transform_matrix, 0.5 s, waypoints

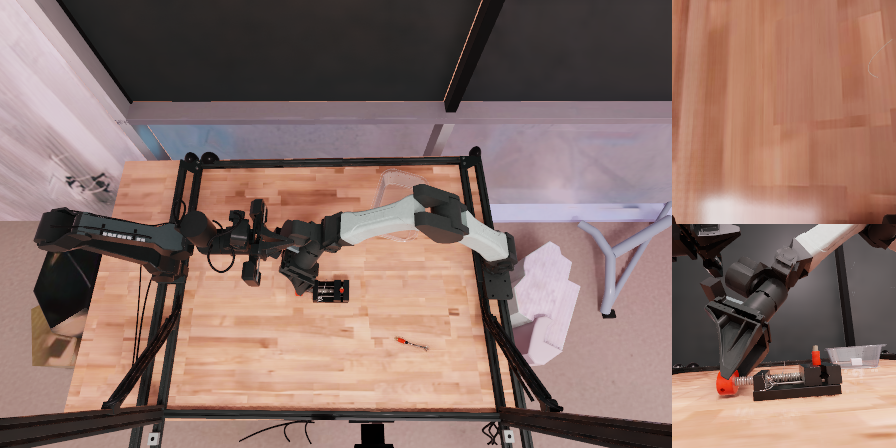R 536 64 26, 52 43 -73, -1 -86 -51, 30. Camera 447 319 1068, -1 -39 -92, -100 0 0
matrix: 0.852 -0.009 0.523 0.536 -0.276 -0.857 0.435 0.064 0.444 -0.515 -0.733 0.026; gripper: 0.030

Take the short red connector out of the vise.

matrix: 0.851 0.006 0.525 0.535 -0.287 -0.832 0.475 0.065 0.440 -0.555 -0.706 0.025; gripper: 0.041
